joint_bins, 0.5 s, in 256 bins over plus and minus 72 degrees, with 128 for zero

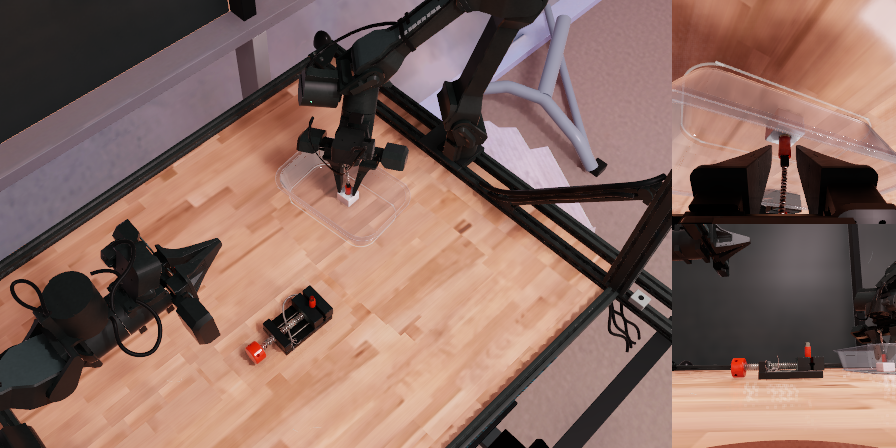R joints -38 77 33 -35 -29 -68, 223 -71 39, 42 27 -87, -54 84 0, 22. Camera 762 478 1064, -38 -41 -83, -73 68 0

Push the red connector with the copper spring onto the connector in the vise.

125 131 127 130 127 125 70
